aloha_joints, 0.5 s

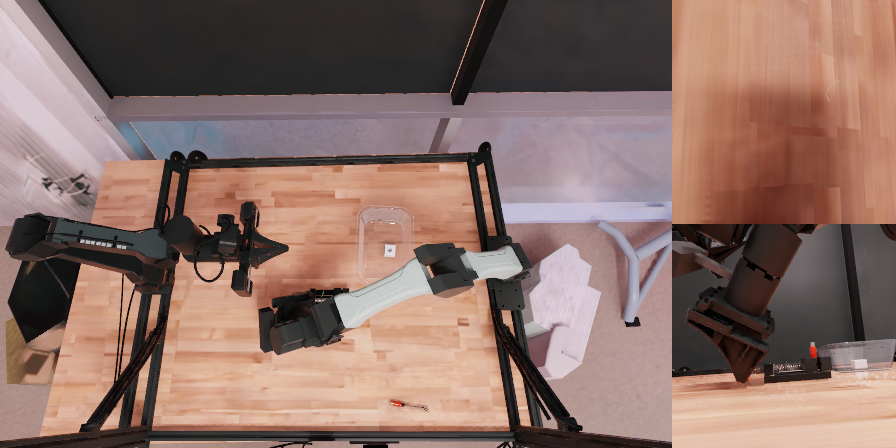R joints 19 143 117 -37 38 0, 536 73 26, 53 -47 -71, 0 -83 55, 43. Camera 441 312 1067, 0 -40 -92, -100 1 0
[0.331, 2.504, 2.035, -0.644, 0.664, -0.008, 0.58]

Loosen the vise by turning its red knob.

[0.310, 2.476, 2.007, -0.638, 0.552, 0.019, 0.23]
